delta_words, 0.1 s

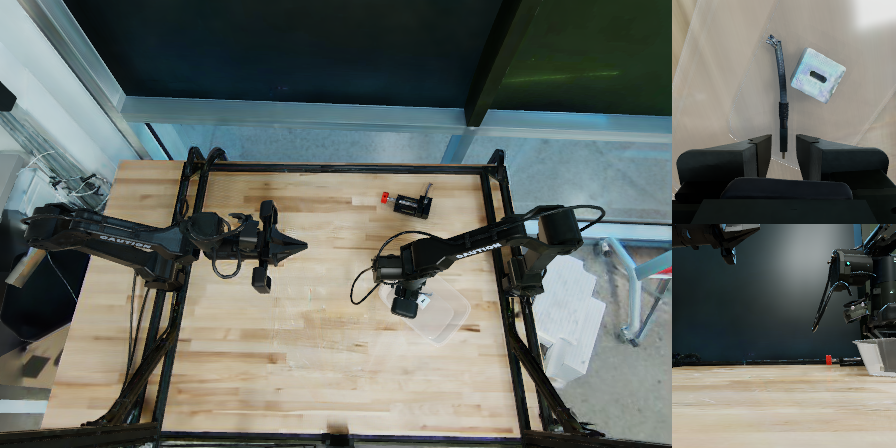R 184 1020 291, -3 100 2, -28 1 -96, 19. Camera 1041, 0 91 43, 100 0 0

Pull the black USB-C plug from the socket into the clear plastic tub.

R right 1 up 2 open 1
